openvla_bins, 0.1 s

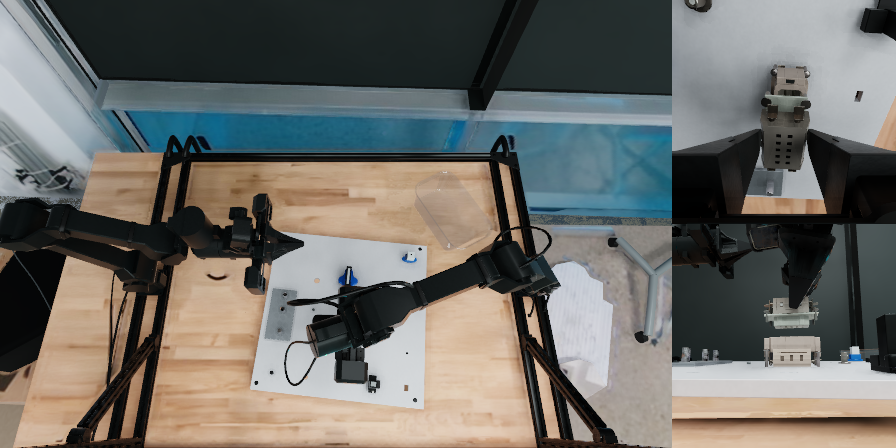R 19 244 906, -20 39 90, -5 91 -41, 34. Camera 1033, 0 -42 -91

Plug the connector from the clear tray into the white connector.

128 129 128 129 128 129 0
